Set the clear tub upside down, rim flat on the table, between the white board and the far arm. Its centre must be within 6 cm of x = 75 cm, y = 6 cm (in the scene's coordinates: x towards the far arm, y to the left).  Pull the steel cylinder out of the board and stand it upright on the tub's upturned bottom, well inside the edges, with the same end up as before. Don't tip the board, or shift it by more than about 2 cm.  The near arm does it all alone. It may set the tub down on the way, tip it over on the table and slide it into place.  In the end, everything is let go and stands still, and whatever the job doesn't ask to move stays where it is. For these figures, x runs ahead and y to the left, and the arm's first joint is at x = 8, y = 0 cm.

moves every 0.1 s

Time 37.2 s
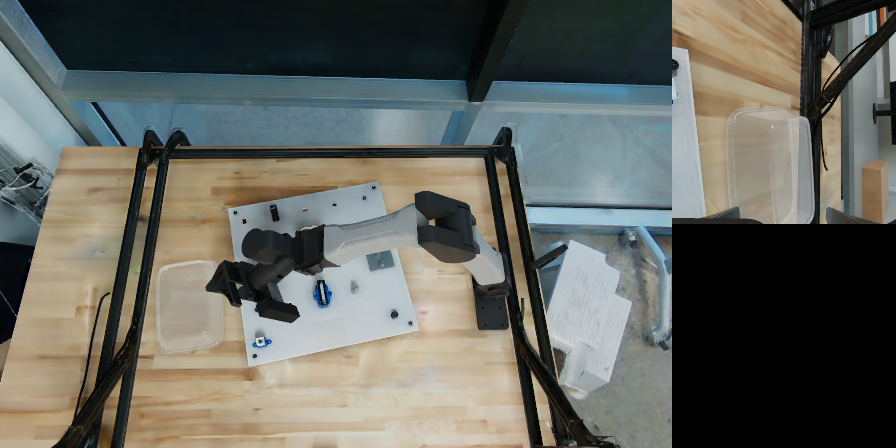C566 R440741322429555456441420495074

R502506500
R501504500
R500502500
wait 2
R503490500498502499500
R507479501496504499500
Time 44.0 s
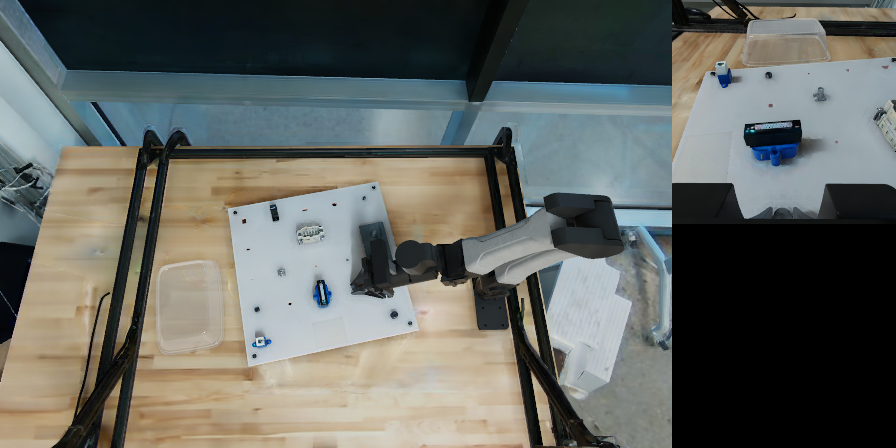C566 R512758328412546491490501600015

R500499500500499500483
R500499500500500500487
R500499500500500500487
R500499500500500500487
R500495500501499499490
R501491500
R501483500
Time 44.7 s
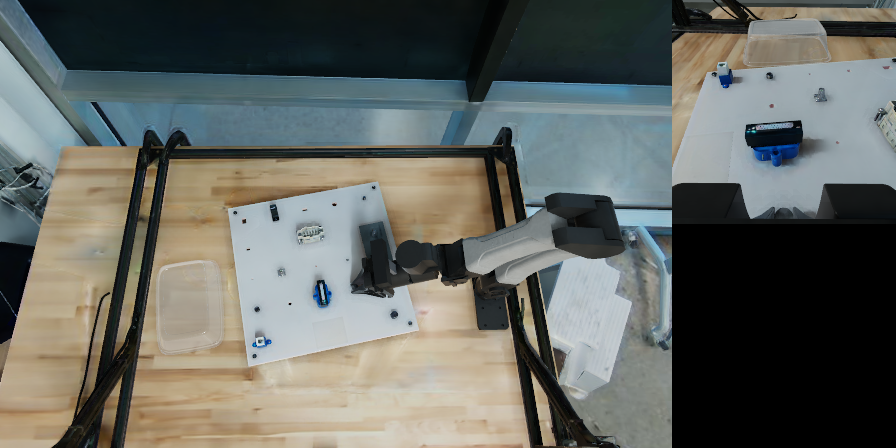C566 R512758328412546491490501599013

R501477500
R501473500
R500471501
R499465500
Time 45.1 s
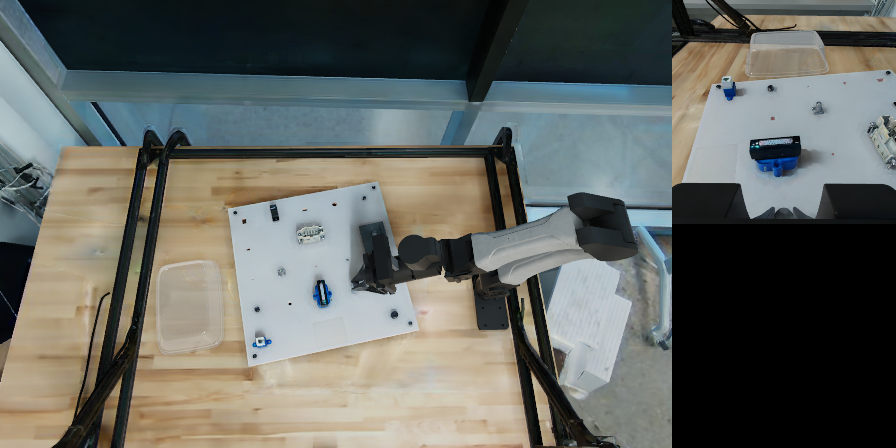C566 R512750328411545491490501599013

R498459500
R484450500
R471445499501500499490
R448458496
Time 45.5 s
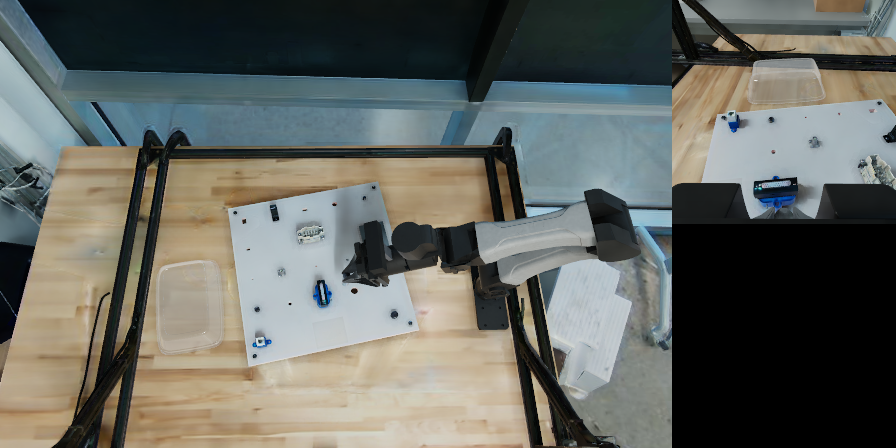C566 R504734328410543491490501599013

R434475493
R426494492501500497490
R422498490
R417490489
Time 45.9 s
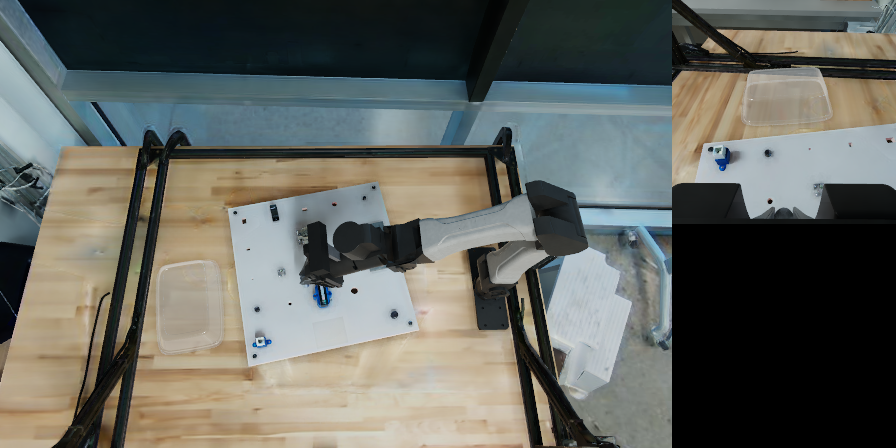C566 R485735326414550490489501599013

R412481489500501506490
R411477489500501507490
R414481489500501506490
R419488489500501503490
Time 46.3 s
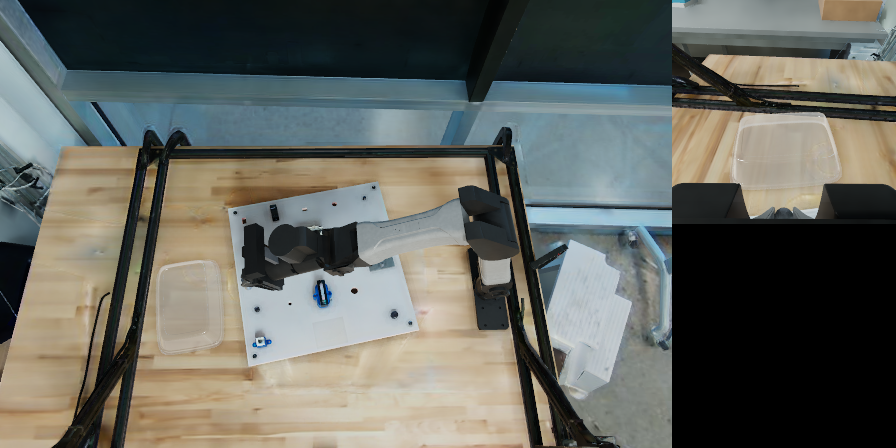C566 R451732324411545490489500599013

R426497489
R434507490
R441515491500502497490
R454522491500502496490
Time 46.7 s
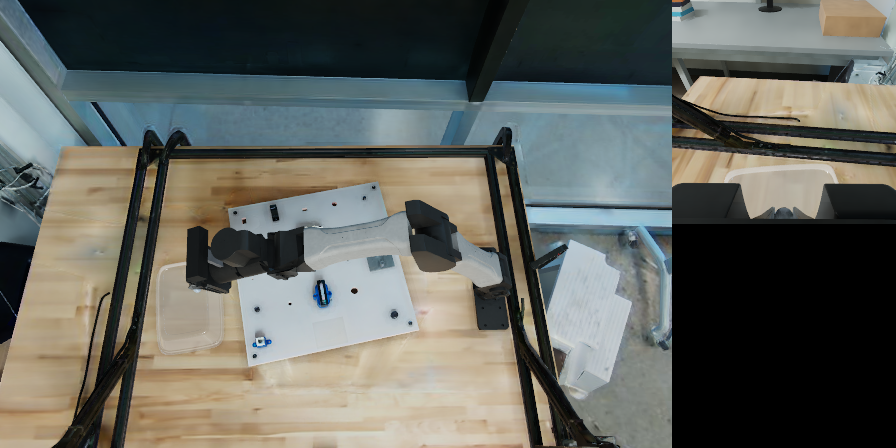C566 R426732322410542490489500599013

R463526492500501495490
R476524492500501494490
R483518492500501495490
R493510493500501496490
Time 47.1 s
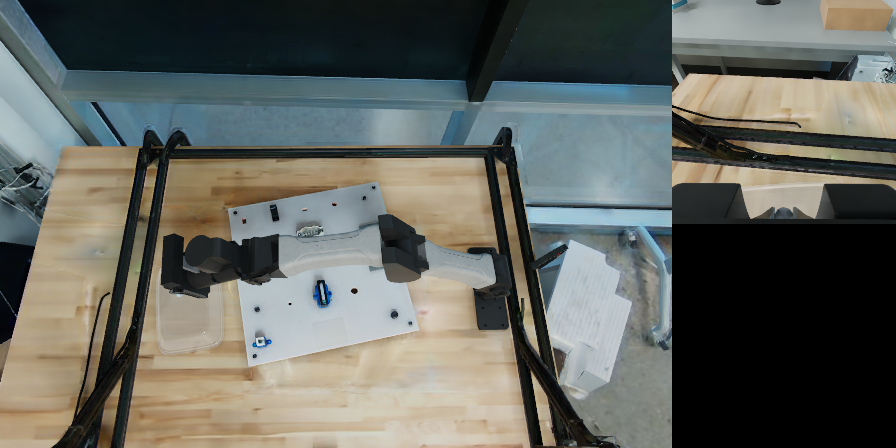C566 R417739322411544490489500599013

R499504494500501497490
R502502494
R501501494
R500500494
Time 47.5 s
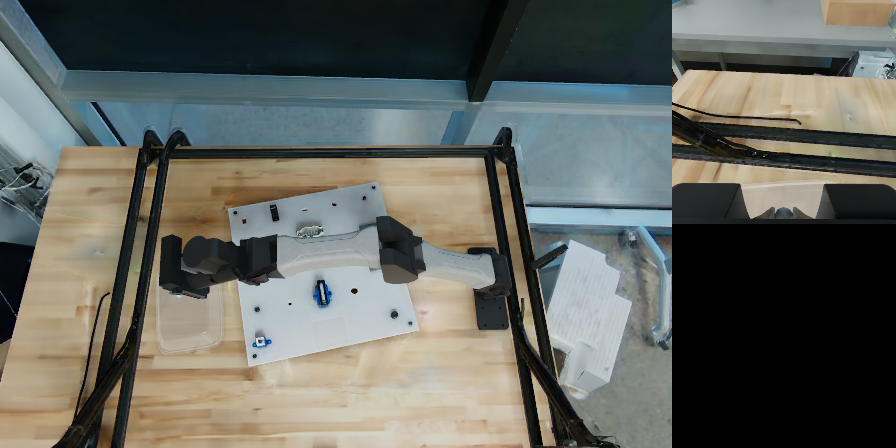C566 R417740322412546490489500599013

R500499493
R500500494
R501502496
R501504499
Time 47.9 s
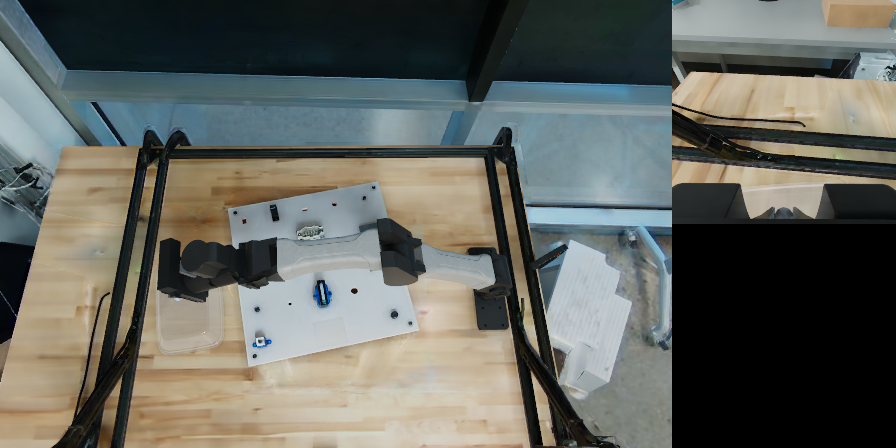C566 R417739320411545490489500599013

R500504502
R499502503
R499500502
R500498502
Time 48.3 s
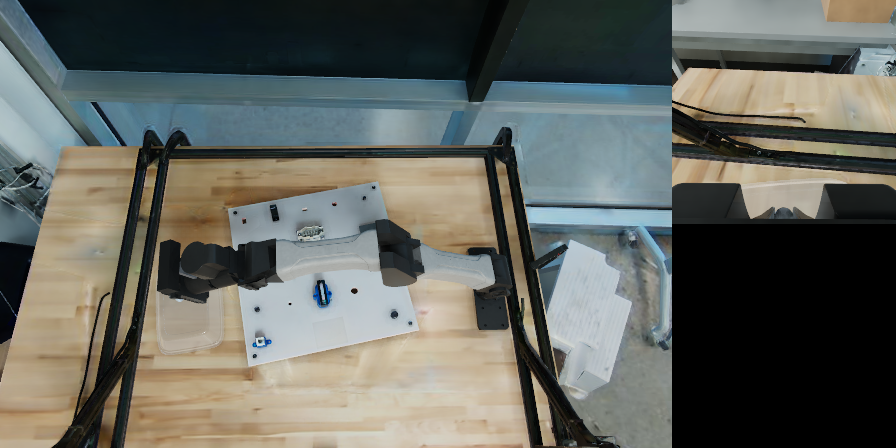C566 R417740320412547491489500599013

R500497502
R500497502
R500497502
R500497502
R500497501
R500497500
R500497500
R500497500
R500498500
R500498500
R500497500
R499495499
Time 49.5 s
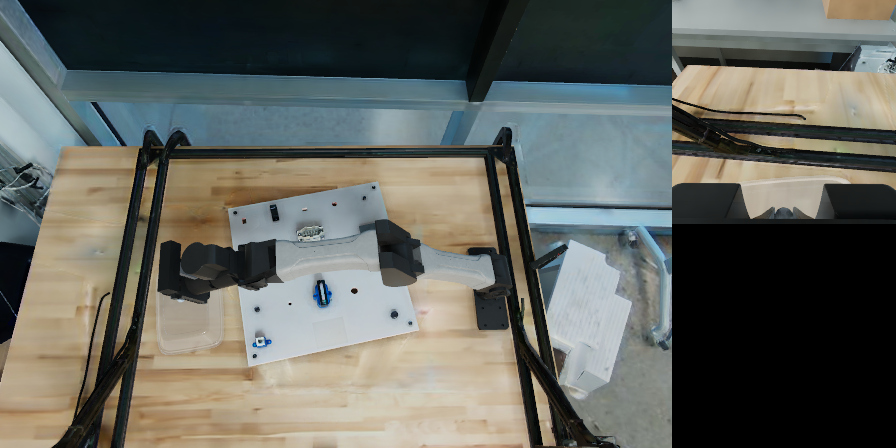C566 R417741320413548491490500599013

R499494499
R498493500
R498493500
R499497500
R499500499
R499502500500500500490
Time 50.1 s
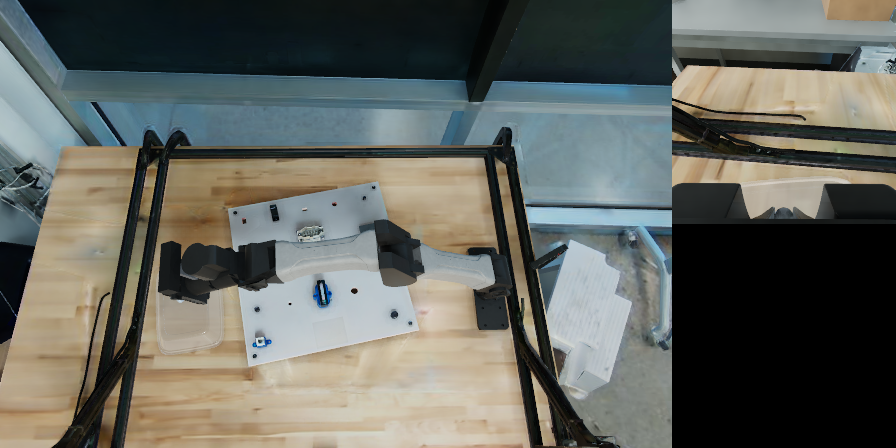C566 R417742320412547491490500599013

R500503500
R500502500500500499490
R500503500
R500506500
R500509500500500498490
R500509500
R500511500
R500513500
R500516500500500497490
R500518500500500496490
R500521500500500496490
R500524500500500496490
R500526499500500495490
R500528499500500495490
R500531500500500494490
R500533500500500494490
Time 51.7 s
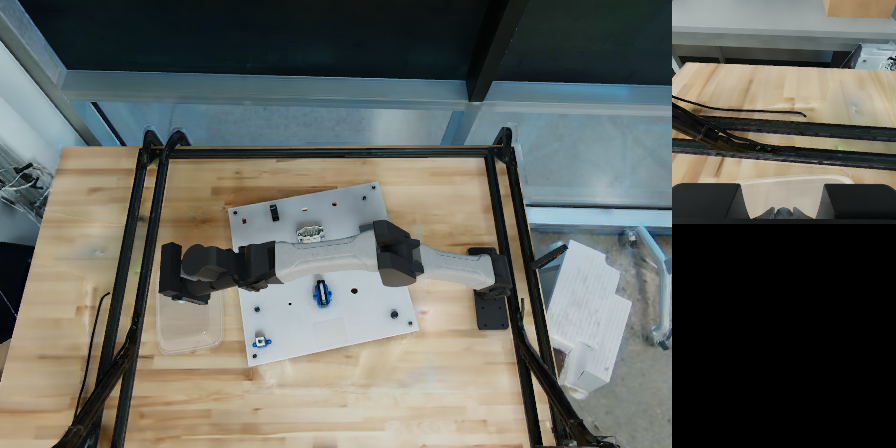C566 R417744320413548491490500599013

R500533500500500494490
R501534499500500494490
R501536500501500493490
R501539500501500493490
R501541500501500492490
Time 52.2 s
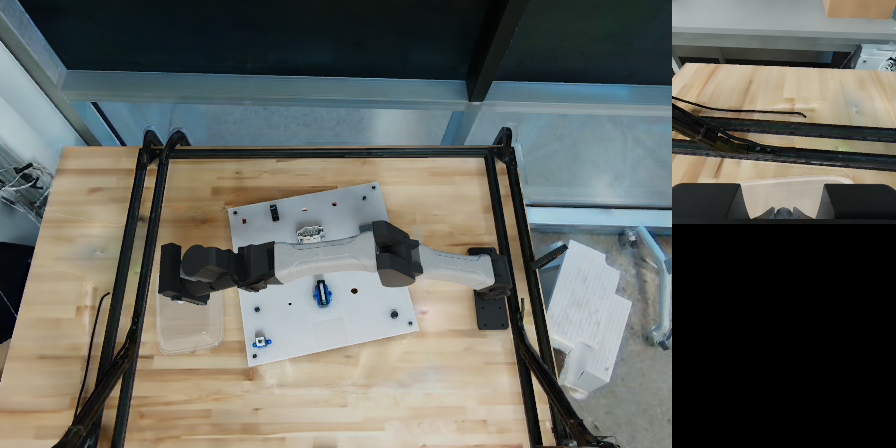C566 R416744320412547491490500599013

R502544501501500491490
R500500500500500500490
R500500500
R501502499
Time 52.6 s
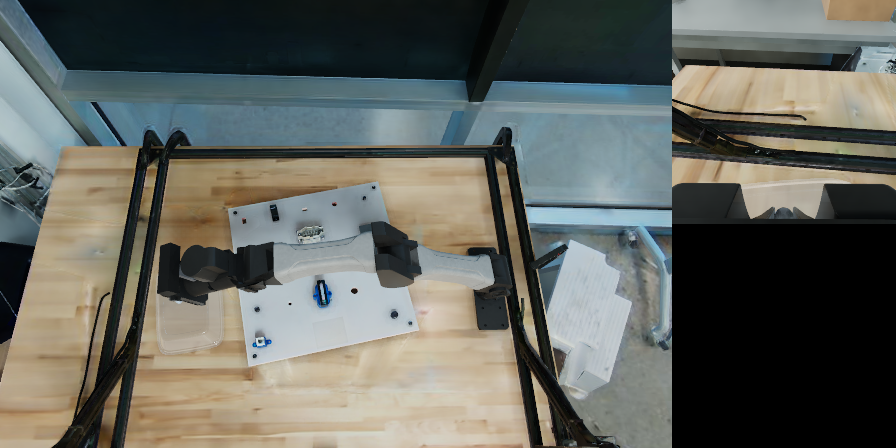C566 R416744320412546491490500599013

R501502500
R501502500
R501502501500500499535
R501502500500500499536
R501502500500500499532
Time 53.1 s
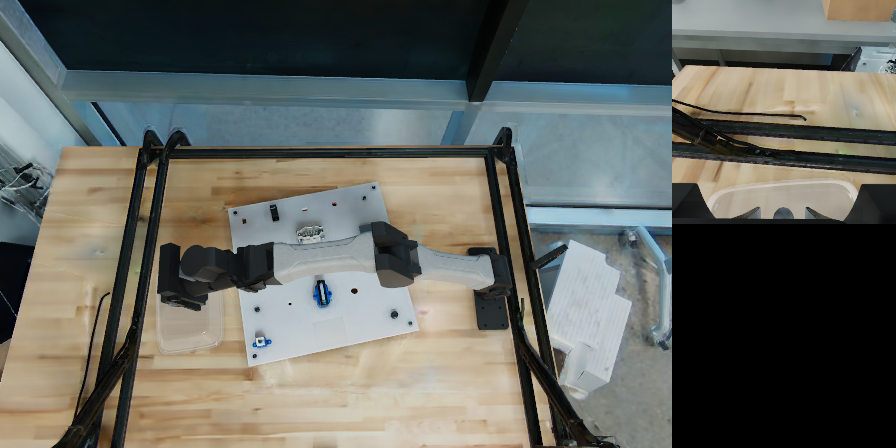C566 R416744320412546491490500599044

R501502500500500499510
R501502501
R501502500
R501502500
R501502500
R505479500500500502505
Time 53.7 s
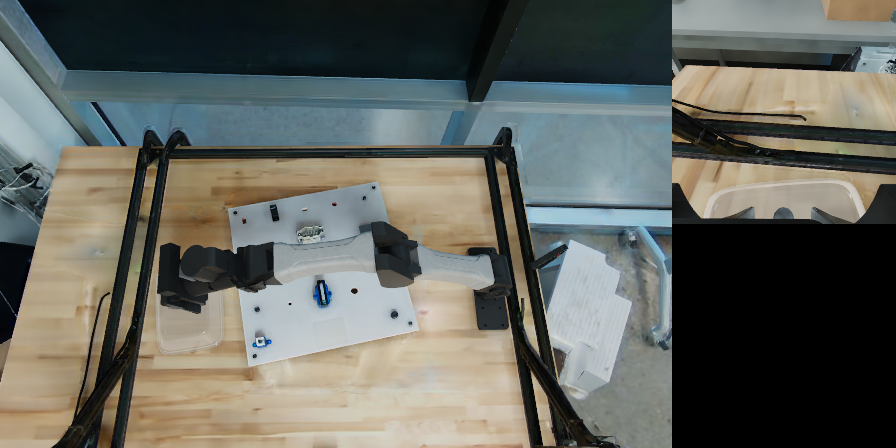C566 R416744320412546491490500599049

R508456500500500504505
R522442501500500504514
R535433502500500504510
R550438503500500503514
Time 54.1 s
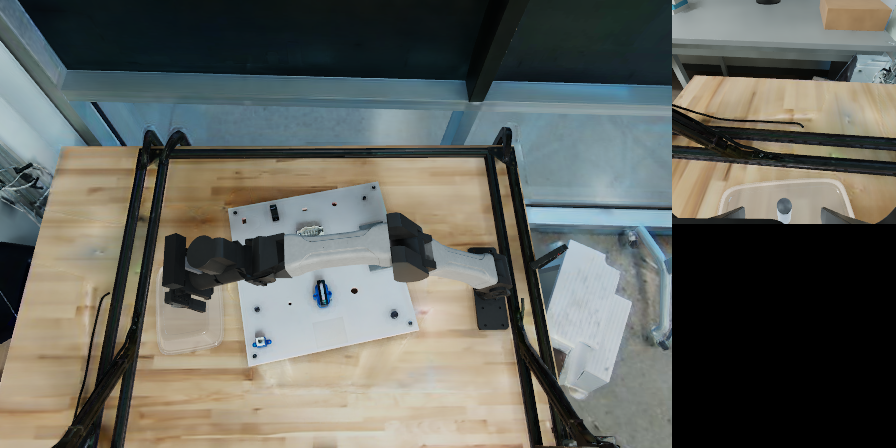C566 R420733320411545491490500599065

R554447504500500503507
R542481503500500500507
R527510502500500497500
R511523501500500496500
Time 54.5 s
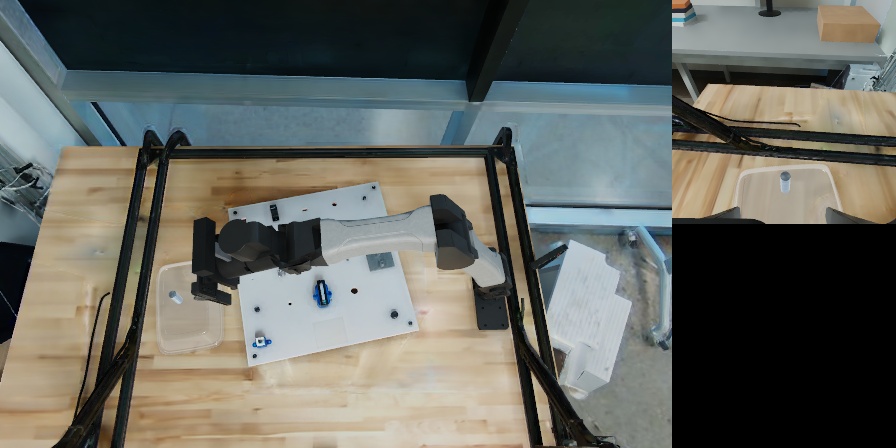C566 R436720321411544491490500599073

R505527500500500495500
R502516500
R501511500
R500511500
R501511500
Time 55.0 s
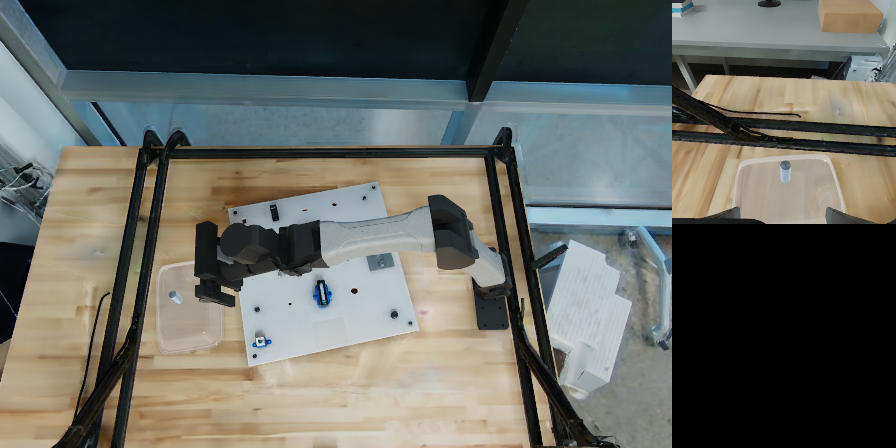C566 R437723321412546491490500599073

R500510499
R500508499
R499504500
R499503500
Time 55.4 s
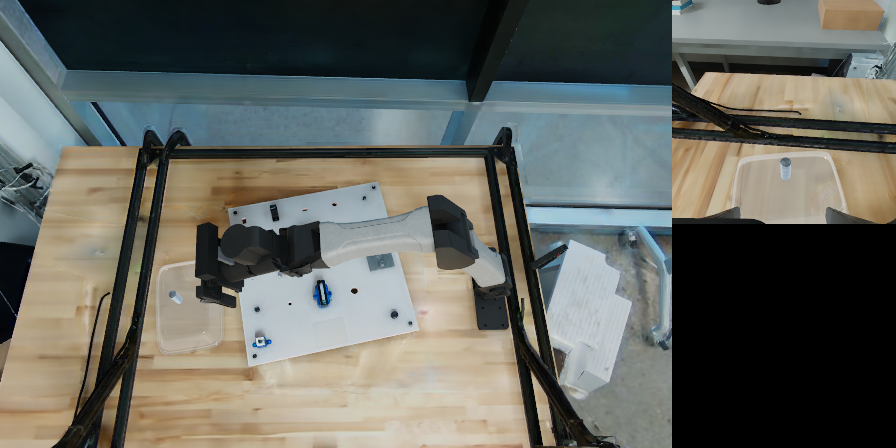C566 R437724321412546491490500599073

R499504500
R500504499
R500504500
R500503500
R500503500
R500503499
R500503499
R500503500
R500503500
R500502500
R499502499
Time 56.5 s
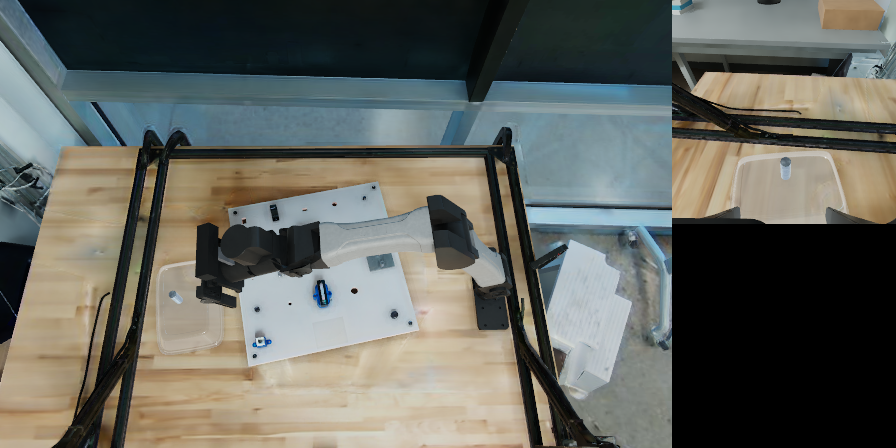C566 R437724321412546491490500599073

hold
hold
hold
hold
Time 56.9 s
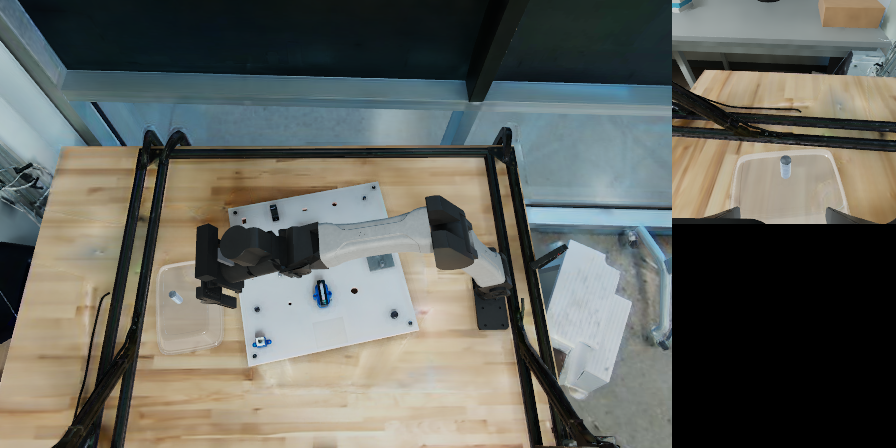C566 R437726321412547491490500599073

R500497500
R500497500
R500498500
R500498500
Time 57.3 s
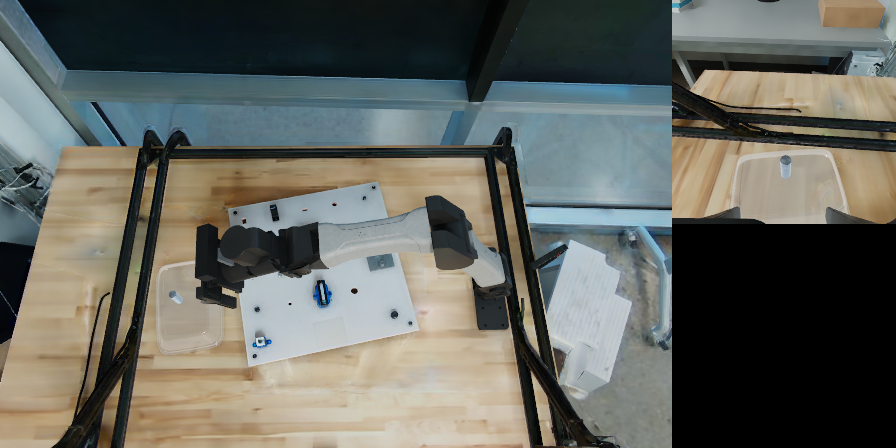C566 R437726321412547491490500599073

R500498500
R500497500
R500497500
R500497500
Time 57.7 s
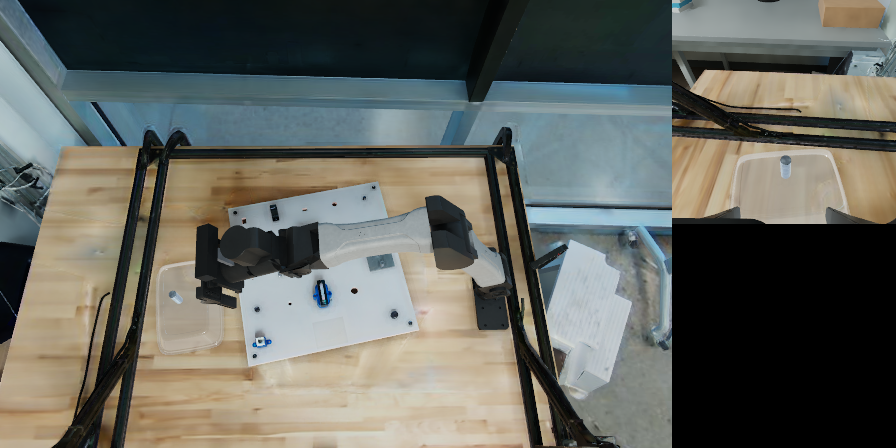C566 R437726321412547491490500599073

R500498500
R500498500
R500498500
R500498500
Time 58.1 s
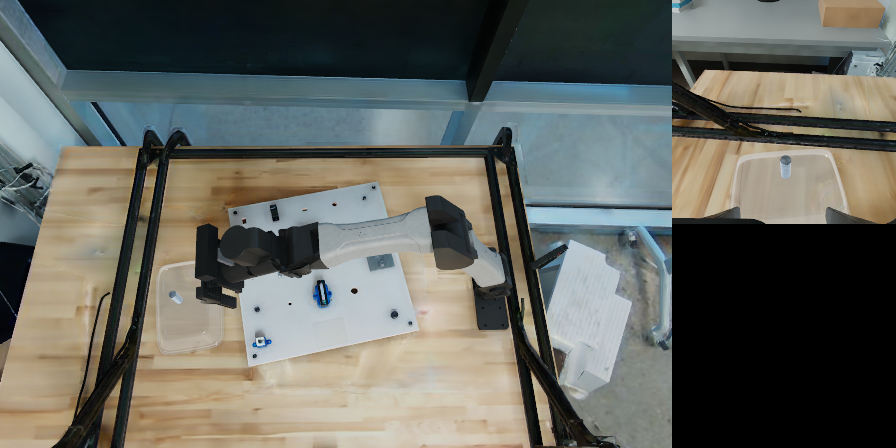C566 R437726321412547491490500599073

done
